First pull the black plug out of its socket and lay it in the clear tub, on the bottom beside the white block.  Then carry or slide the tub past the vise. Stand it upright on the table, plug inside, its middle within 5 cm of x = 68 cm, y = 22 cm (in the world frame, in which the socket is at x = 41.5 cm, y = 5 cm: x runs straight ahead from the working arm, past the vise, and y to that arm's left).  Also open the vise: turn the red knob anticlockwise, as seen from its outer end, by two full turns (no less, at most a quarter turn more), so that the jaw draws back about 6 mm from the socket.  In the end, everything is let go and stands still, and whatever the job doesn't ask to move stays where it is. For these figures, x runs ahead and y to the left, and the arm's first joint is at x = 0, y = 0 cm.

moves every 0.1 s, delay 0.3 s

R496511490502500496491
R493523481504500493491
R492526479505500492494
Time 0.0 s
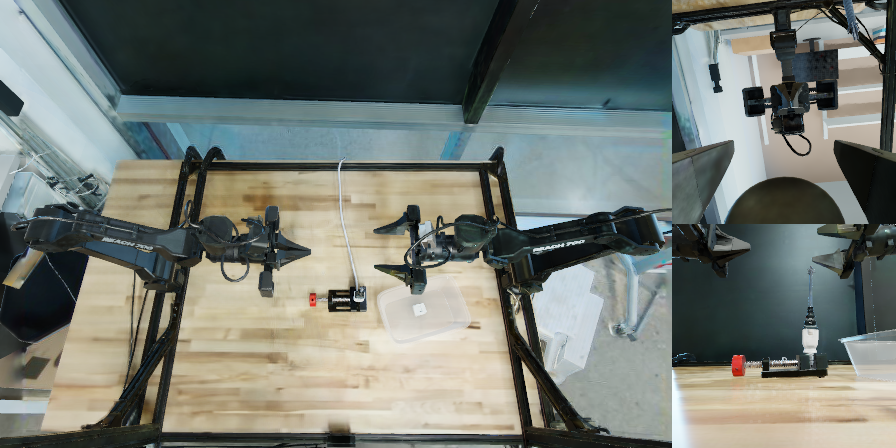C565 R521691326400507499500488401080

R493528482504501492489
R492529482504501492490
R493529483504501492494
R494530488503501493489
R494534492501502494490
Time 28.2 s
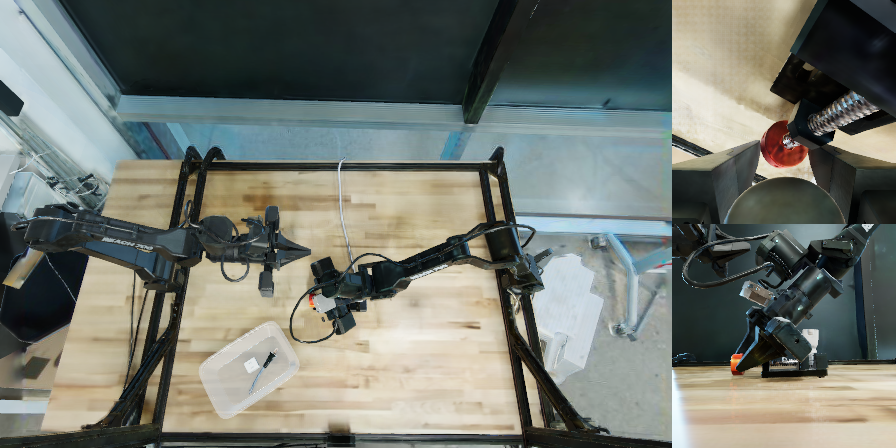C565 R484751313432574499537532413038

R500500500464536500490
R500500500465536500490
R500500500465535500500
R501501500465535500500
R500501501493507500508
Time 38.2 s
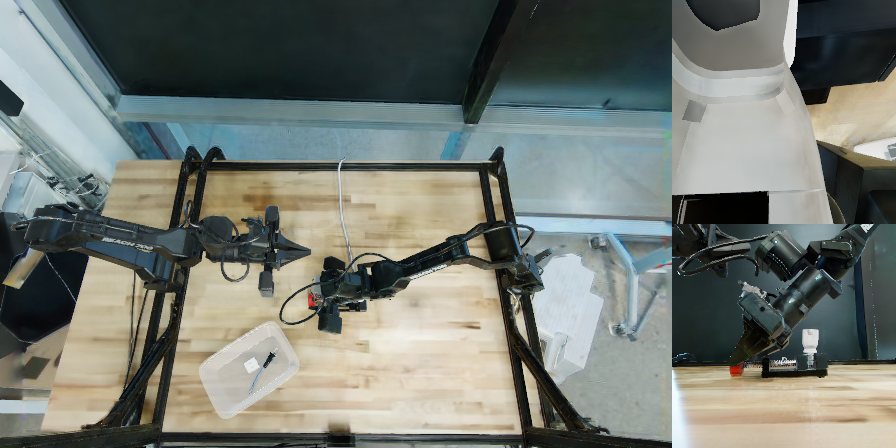C565 R484751313431572499506504400044

R499499500507493500500
hold
hold
hold
hold
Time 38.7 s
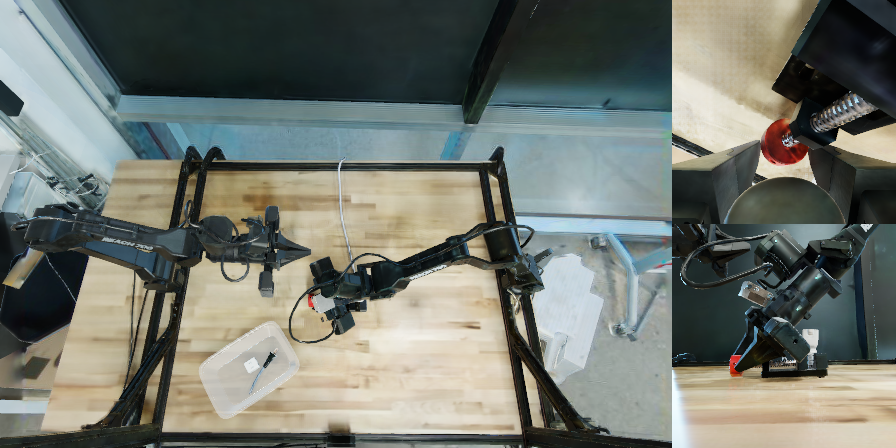C565 R484751313433574499536532413038

R500499501486514501490
R500500500472528501490
R500500500464536500490
R500500500464536500490
R500500500465535500500
R501501499465535500500
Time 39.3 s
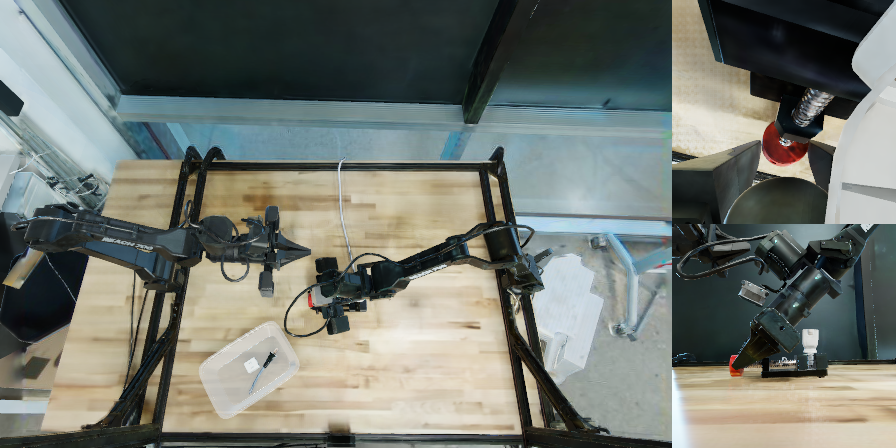C565 R484751313431573498507504400036

R500500500493507500508
R500500500521479500507
R500500500536464500506
R501501500535464500500
R500500500535465500493
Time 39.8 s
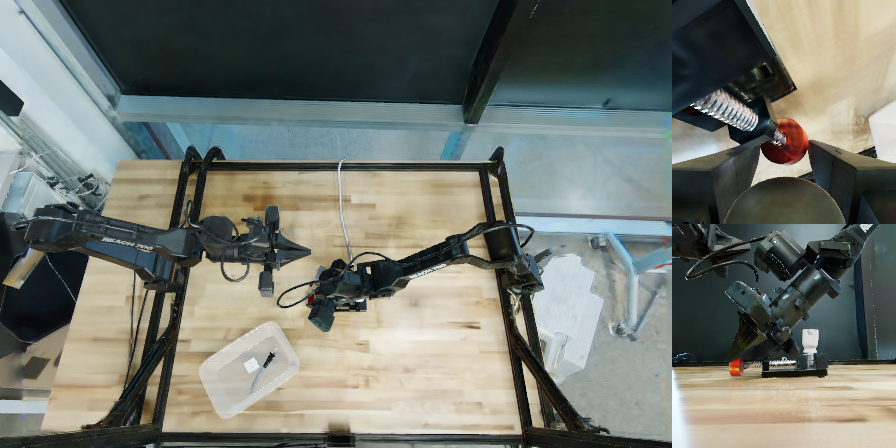C565 R484751314431572499482481404043

R500500499535465500493
R500500500507493500485
R501500500478521500489
R500500500464536500490
R500501501464536499491
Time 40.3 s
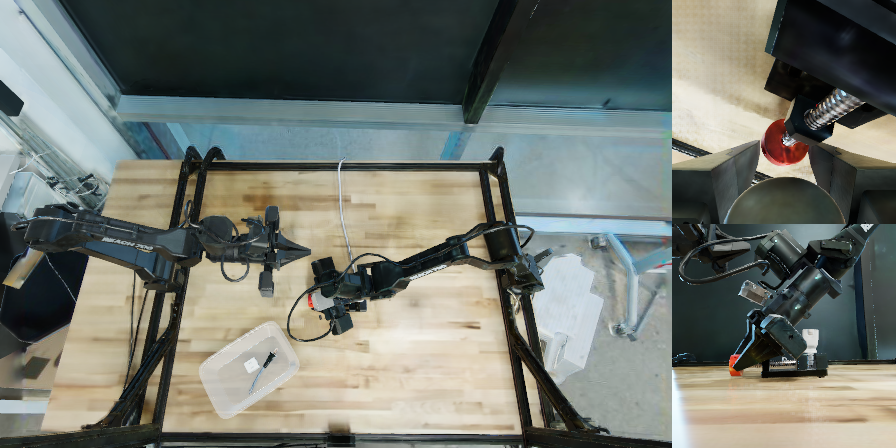C565 R483750313432573499533529410038

R500500500465536500500
R501501499464535500500
R500501500493507500508
R500501500521479500507
R501501500536464499506
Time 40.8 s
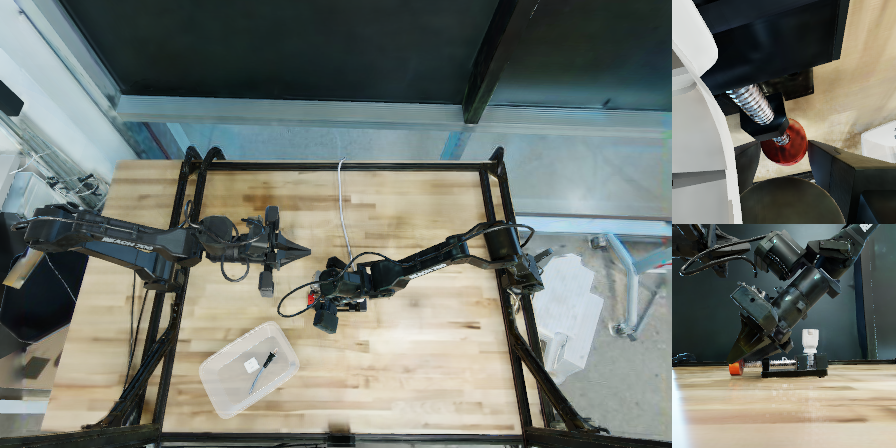C565 R484751314430572498470469410038

R501501499536464499500
R500500500535465500493
R500501499535465500493
R500501500507493500486
R501500500479521500489
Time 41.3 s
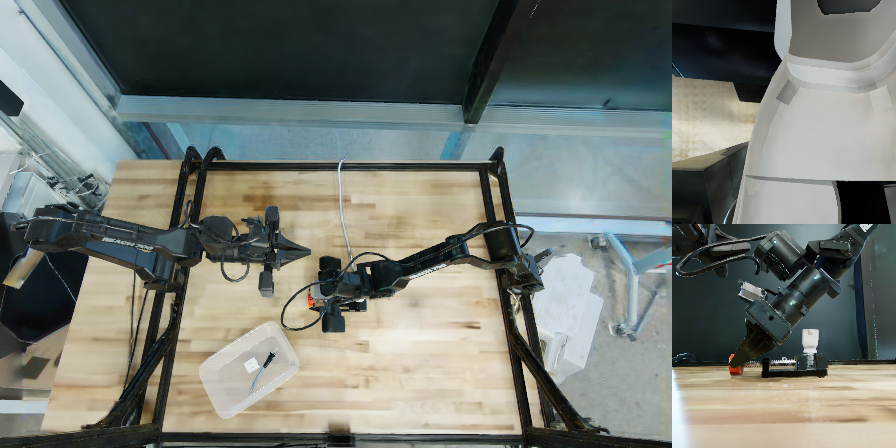C565 R483750313432573499519516403042

R500500500464536500490
R500501501464536500491
R500501500465535500500
R501501500464535500500
R501501500493507500508
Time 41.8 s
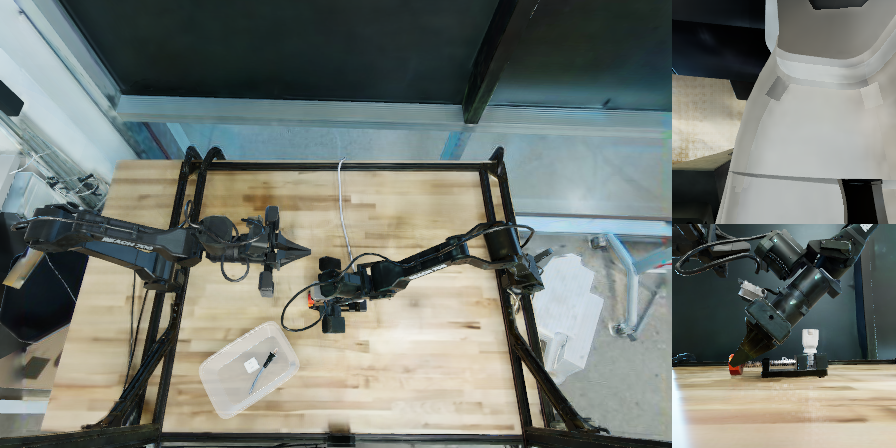C565 R484751313431572498495492400036

R501502499521479499507
R501501500536464499506
R501501500535465499500
R500500500535465500494
R500500500535465500493
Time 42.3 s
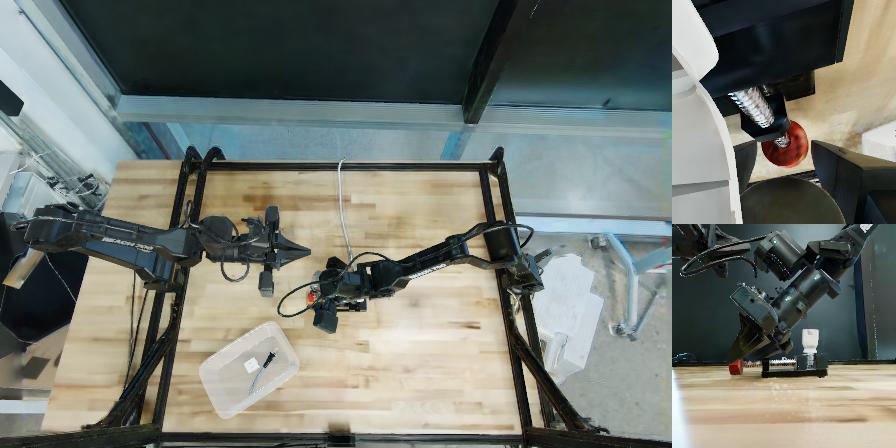C565 R484751314431572498494492401044

R500501500507493500485
R501501500479521500489
R500500501464536500490
R501501500464536500491
R500500500465535500500
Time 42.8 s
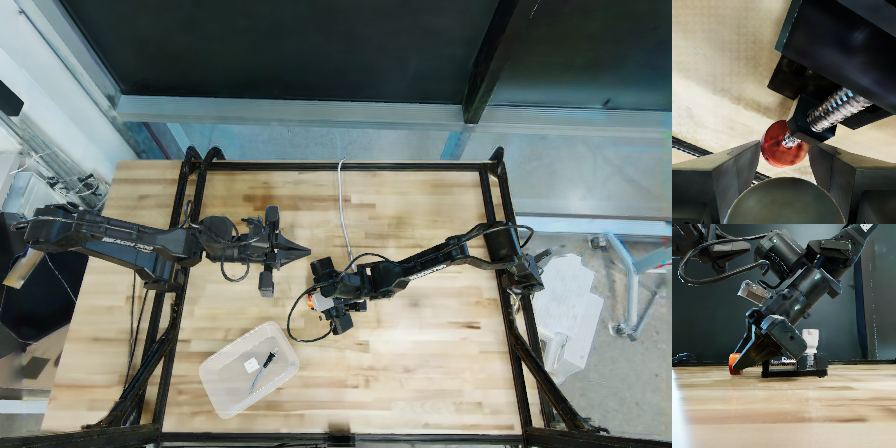C565 R483751313431573498519516403037

R500501500465535500500
R500500500493507500508
R500500500521479500507
R501501500536464499506
R501501499535464499500
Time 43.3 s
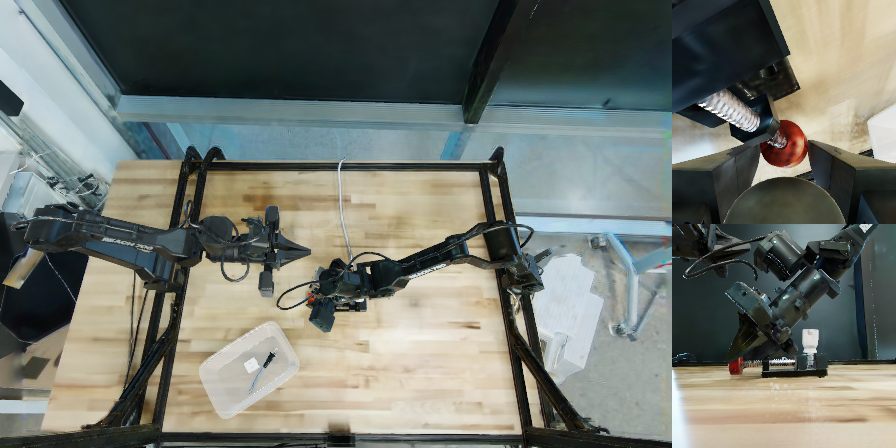C565 R484751314430571498468467411038

R500501500535465500494
R500500500535465500493
R500500499521479500495
R500501500507493499500
hold
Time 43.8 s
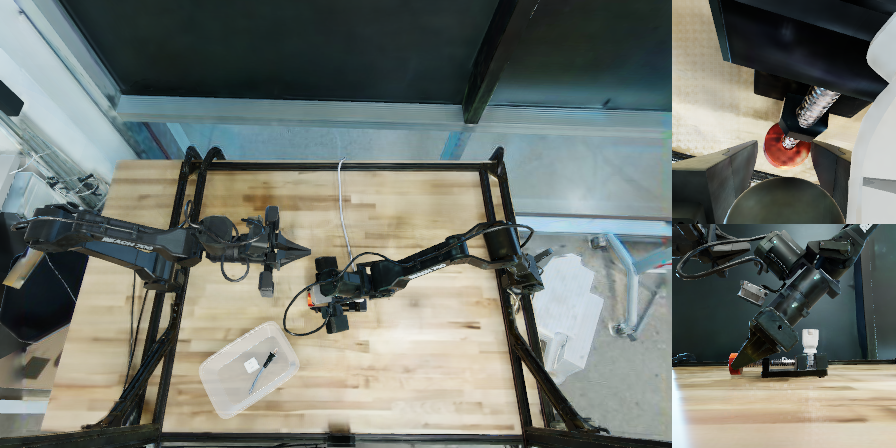C565 R483750313432573499531527409039

hold
hold
hold
R500500500486514500490
R500500500472528501490
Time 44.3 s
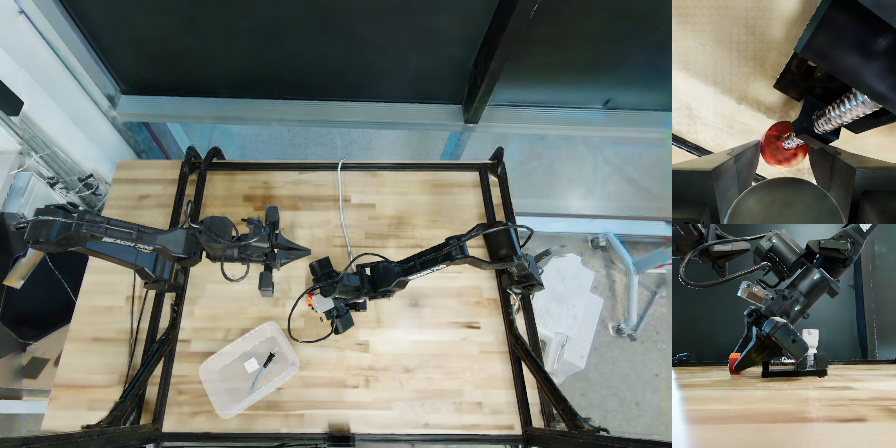C565 R483750313432574499537532413038

R501500500464536501490
R501500500464536500490
R501501500465535500500
R500500499465535500500
R500500500493507500508
R500500500521479500507
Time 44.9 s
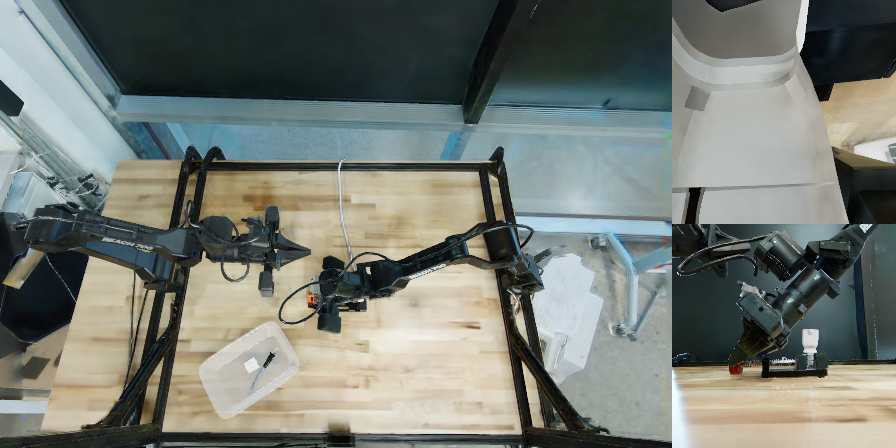C565 R484751314431572498482480404037

R500500499536464500506
R501501500535465499500
R501500500535465499494
R500500500535465500493
R500500499507493500485
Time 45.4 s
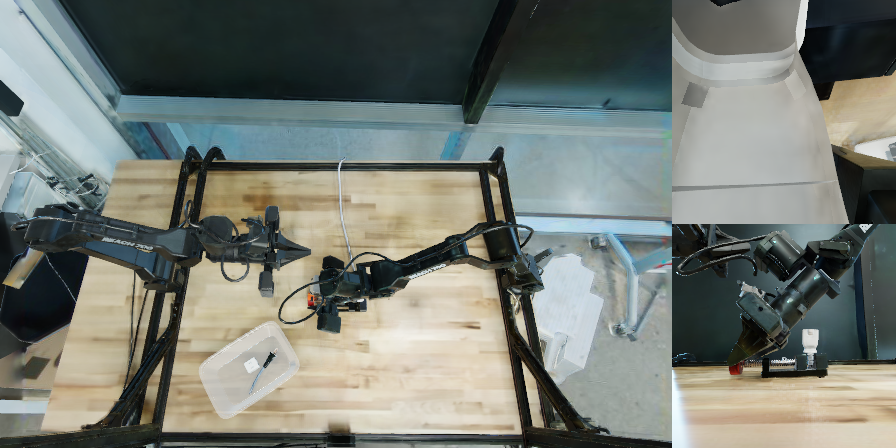C565 R483751314431573498506504400044

R500500500479521500489
R500500500464536500490
R500501500464536500491
R500501500464536500500
R501500499465535500500
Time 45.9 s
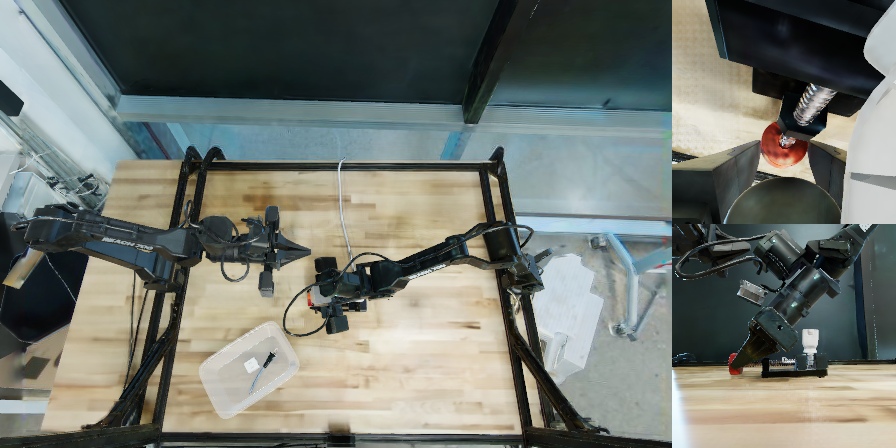C565 R483751314431573498507504400036

R501500499493507500508
R501501499521479500507
R501501499536464500506
R500501500536464500500
R500500500535465500493
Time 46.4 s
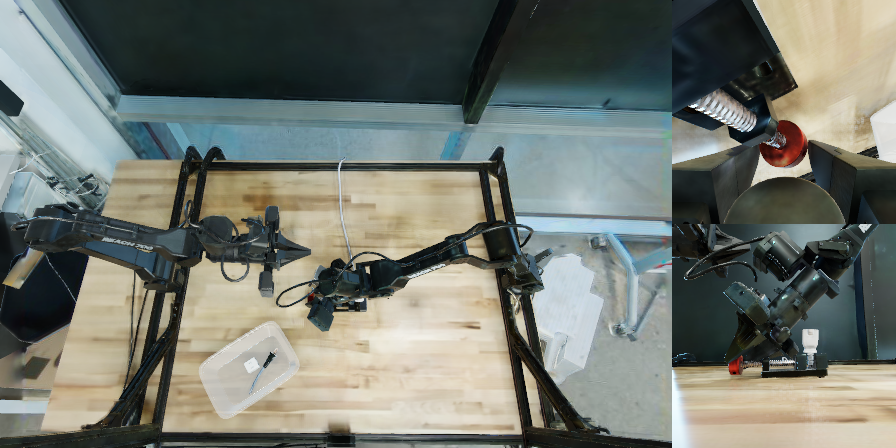C565 R484751314431572499481480404043

R500500500535465499493
R501500500507493500486
R500499500479521500489
R501500500464536500490
R500500500464536500491
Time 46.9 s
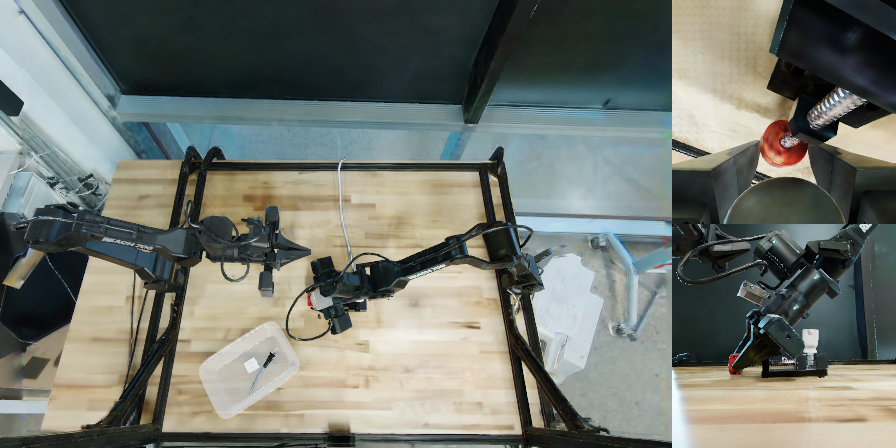C565 R483750313432573499533529410038

R500501500465535500500
R500500500465535500500
R500500499493507500508
R501500499521479500507
R500500499536464500506
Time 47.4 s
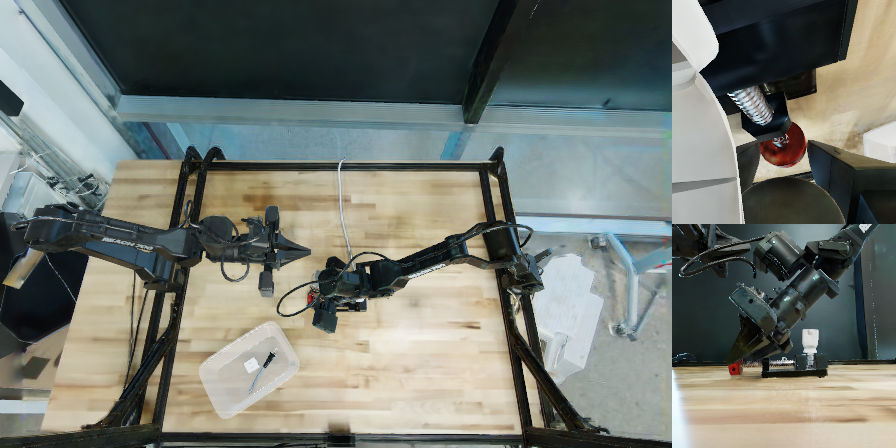C565 R484751314431572498470469410038

R500500500535464500500
R500500501535465500494
R500500500535465500493
R501501500507493500485
R501500500479521500489
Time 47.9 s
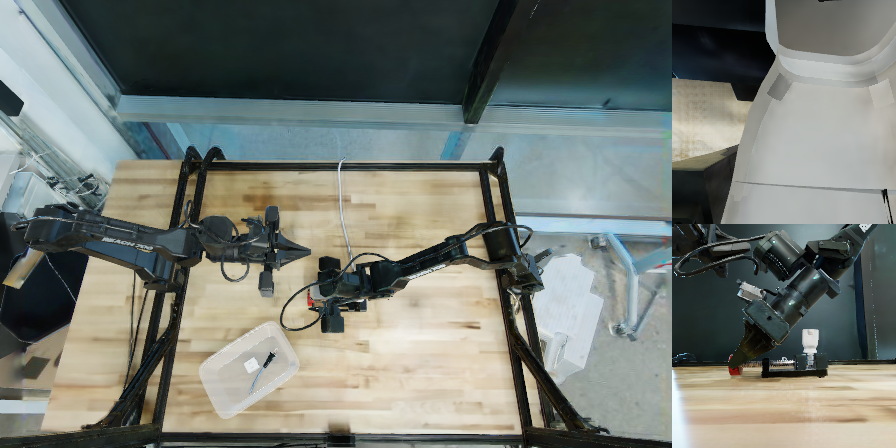C565 R483751313432573499519516403042

R501501500464536500490
R501501499464536500491
R500500500465535500500
R500500500465535500500
R500500499493507500508
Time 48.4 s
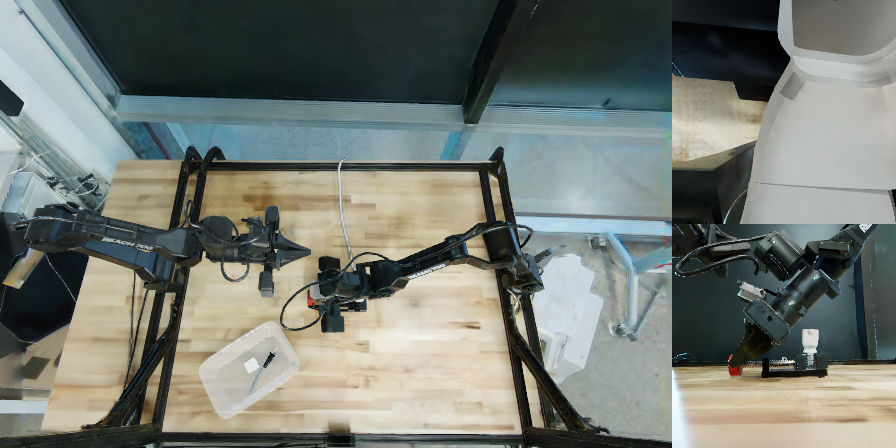C565 R483751314431572499494492400036

R501500499521479500507
R500500499536464500506
R501501500535464499500
R500500500535465499493
R500499500535465500493
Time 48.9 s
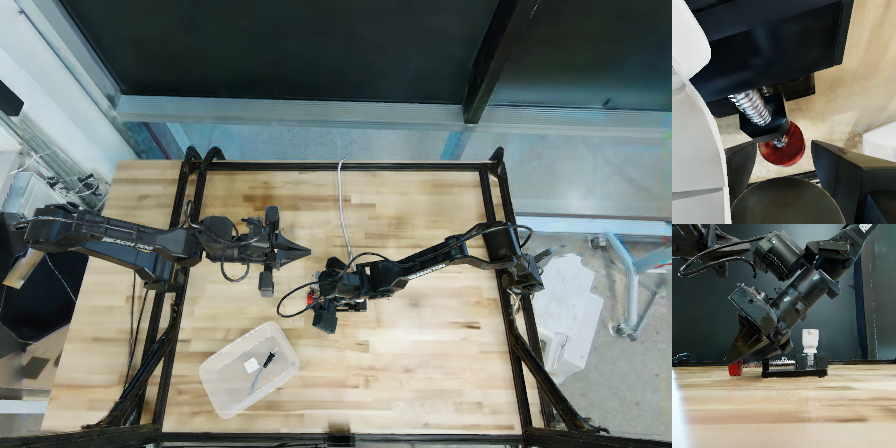C565 R483751313431572499494492400044

R500500500521479500495
R500500500507493500500
hold
hold
hold
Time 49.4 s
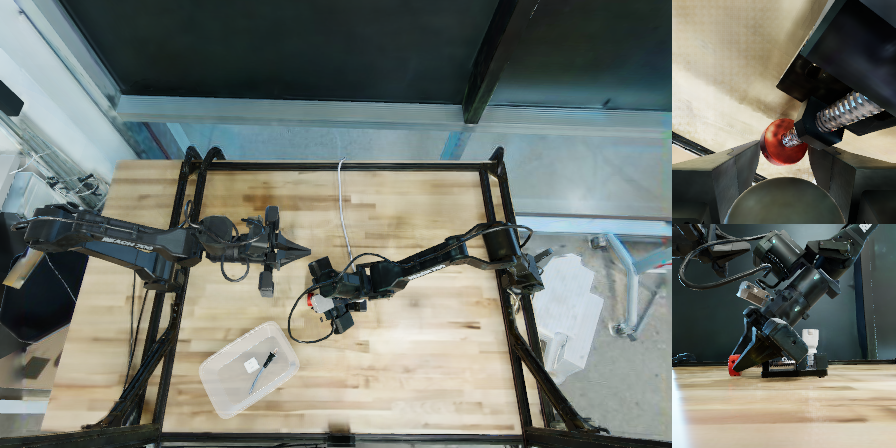C565 R483750313432573499537533413038

R501501500486514500490
R501501500472528500490
R500500500464536500490
R500500499464535500490
R500500500465535500500
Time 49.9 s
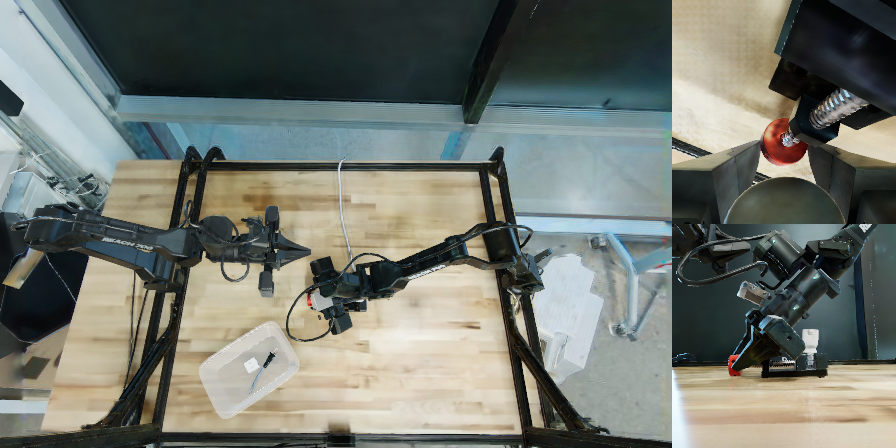C565 R483751313432573499519516403037

R501500500465535500500
R500500499493508500508
R500500499521479500507
R500500500536464500506
R500500500535464500500
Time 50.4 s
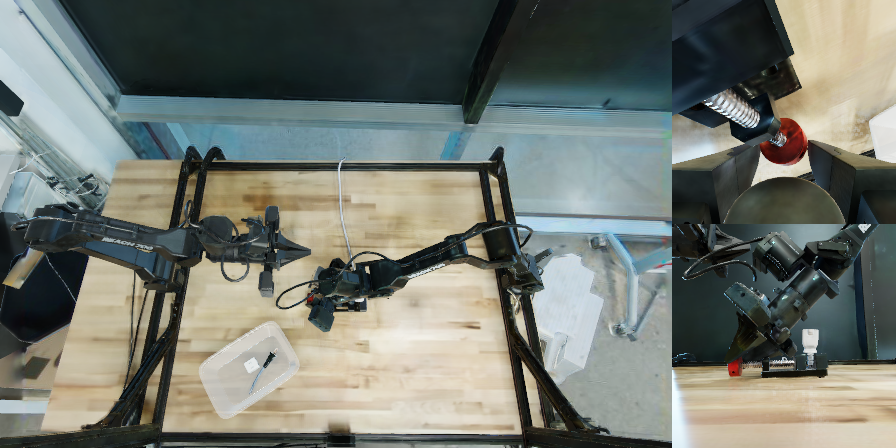C565 R484751314431572499467467412038

R500500500535465500494
R500500500535465500493
R500500499507493500485
R501501500479521500489
R500500500464536500490
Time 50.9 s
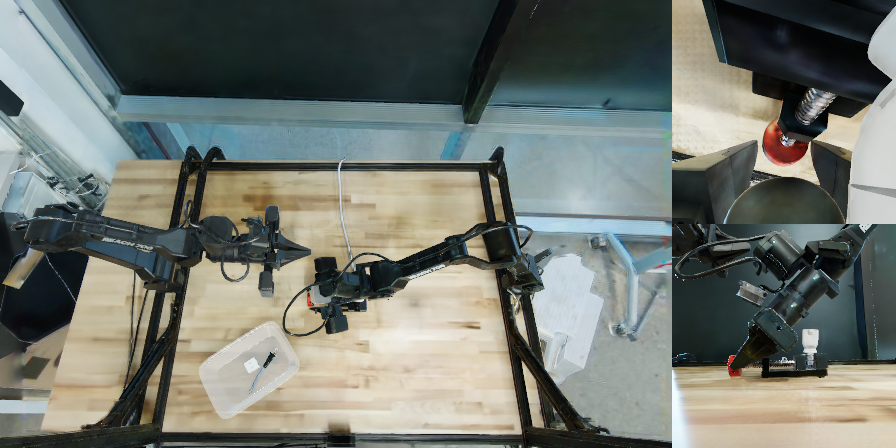C565 R483750313432573499531527409039

R501501500464536500491
R500500500465535500500
R501501500465535500500
R500500499493507500508
R500500500521479500507
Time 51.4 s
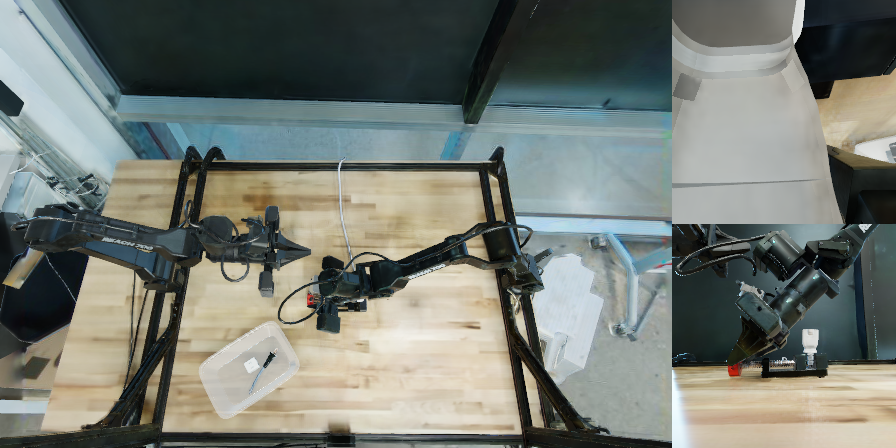C565 R483751314430572498482480404037

R500500499536464499506
R500500500535465500500
R500500500535465500494
R501501500535465499493
R500500500507493500485
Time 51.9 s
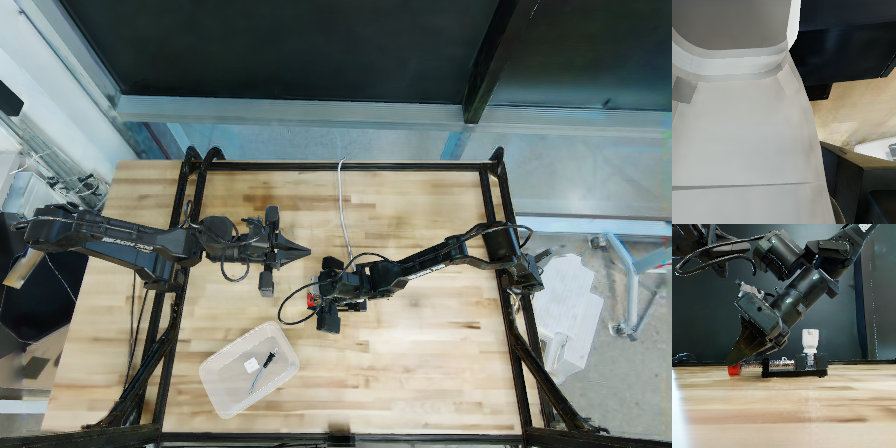C565 R483751314431573499506504400044

R500500501479521500489
R500500500464536500490
R500500500464536500491
R500500500465535500494
R500500500465535500494
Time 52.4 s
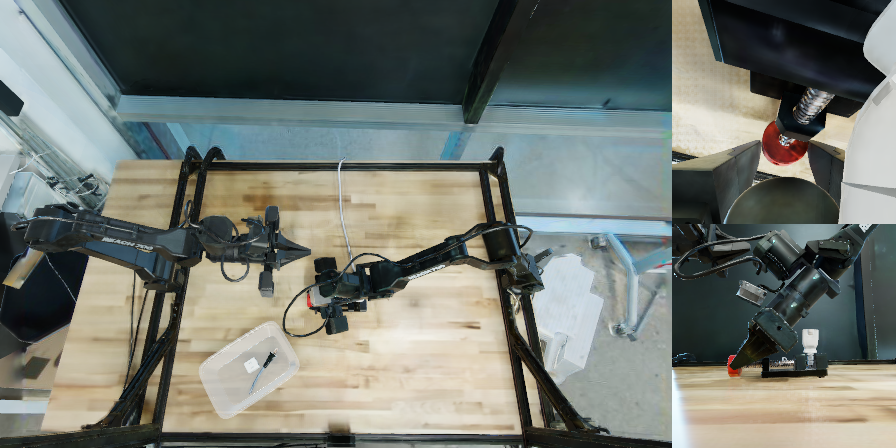C565 R483751313432573498507504400036

R500500500479521500511
R500500501494506500510
R500500500502498501508
hold
hold
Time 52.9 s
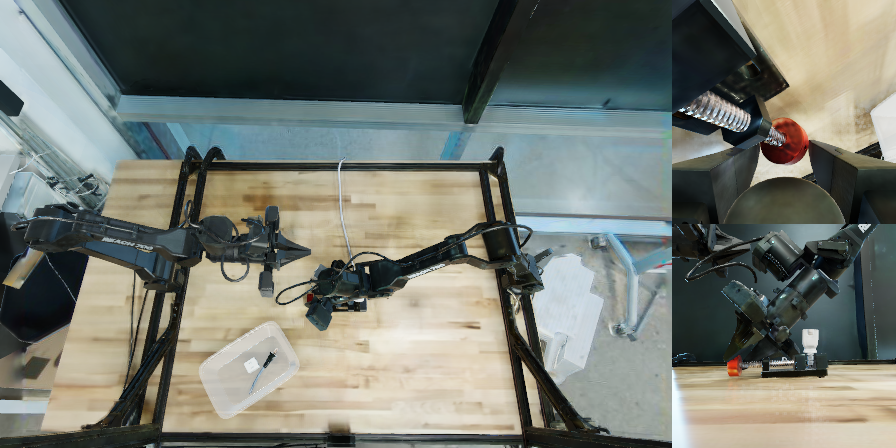C565 R484751314431572498465464414046

hold
R506488500503497500500
R513477499507493499500
R519467500511489500506
R522464500512488500506
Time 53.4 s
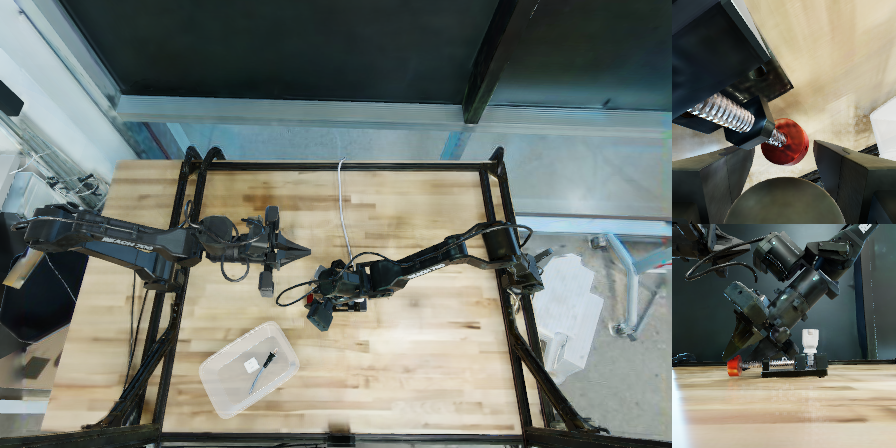C565 R484750314430572498466465413047

R523463501512488500506
R523461500512488500500
R514477500507493500500
R505493500503498500500
hold
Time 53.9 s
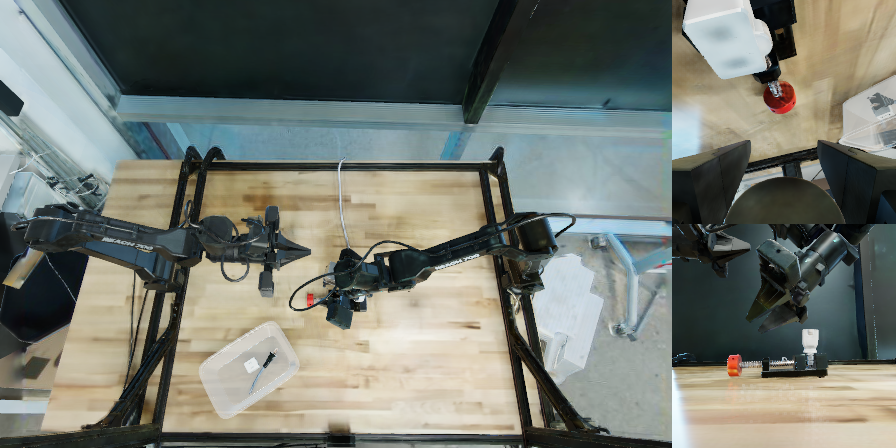C565 R494731314431572498486483402054

hold
hold
hold
hold
hold
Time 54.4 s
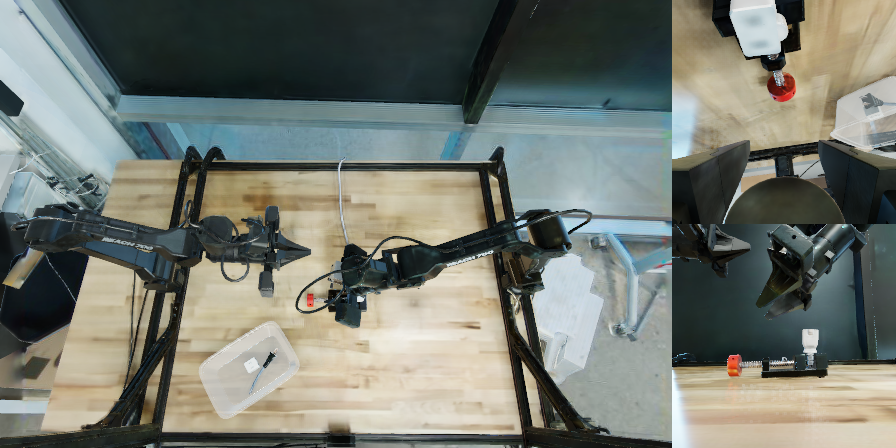C565 R495729314431572499488486402055

hold
hold
hold
hold
hold
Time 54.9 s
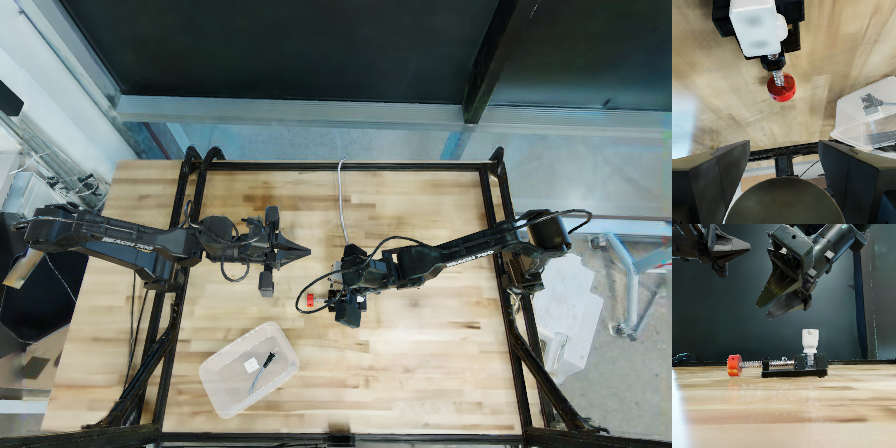C565 R495729314431572499488486402055

hold
hold
hold
hold
hold
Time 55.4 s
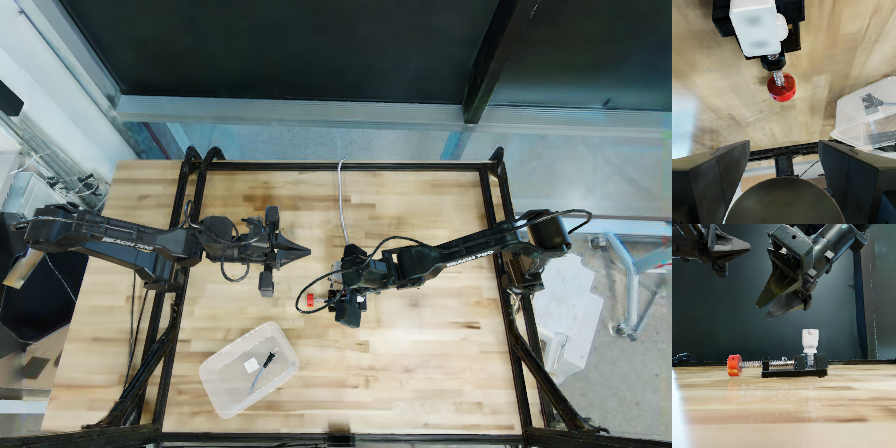C565 R495729314431572499488486402055

done
